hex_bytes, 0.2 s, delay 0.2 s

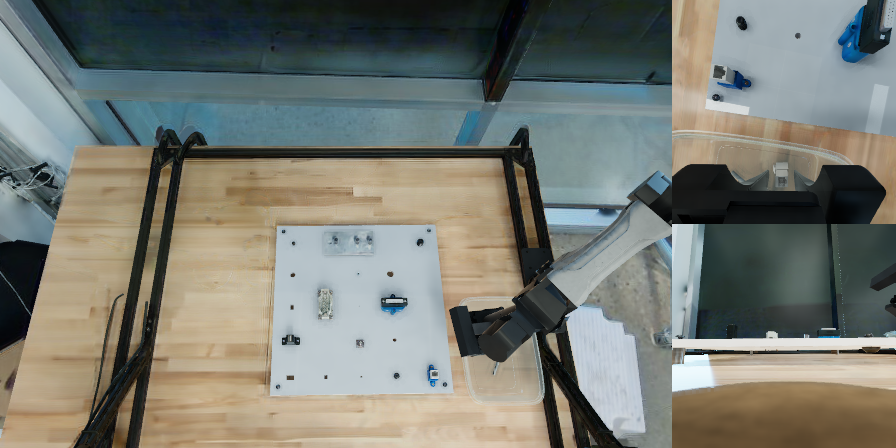R 333 1009 174, -32 95 -4, -16 -2 99, 37. Camera 1040, 1 92 40, 100 -1 0

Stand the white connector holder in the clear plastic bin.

83081E69F7D37C980C837
